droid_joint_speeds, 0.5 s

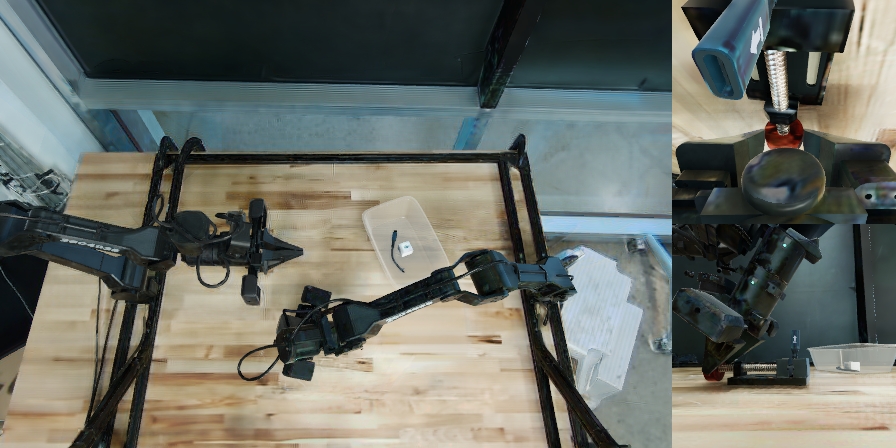R joints 16 140 109 -31 22 21, 566 93 27, 53 -24 -81, 23 96 -14, 35. Camera 468 304 1028, 0 -43 -90, -100 0 0

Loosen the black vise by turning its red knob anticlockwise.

[-0.21, -0.21, -0.46, 0.52, -0.66, 0.18, 0.69]
